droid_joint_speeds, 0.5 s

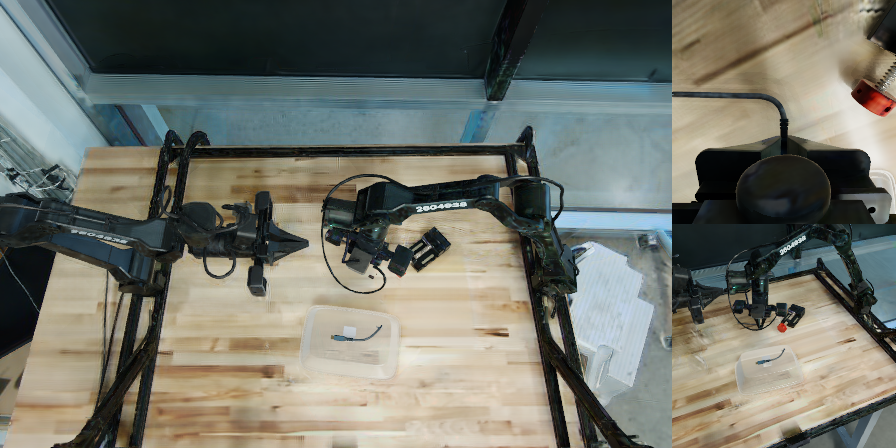R joints -9 121 93 -58 -8 -72, 418 -42 53, 11 14 -98, -89 45 -3, 6. Camera 466 324 1030, 2 -43 -90, -100 0 -2

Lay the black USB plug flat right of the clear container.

[0.09, 0.24, 0.15, -0.03, 0.17, -0.02, 0.62]
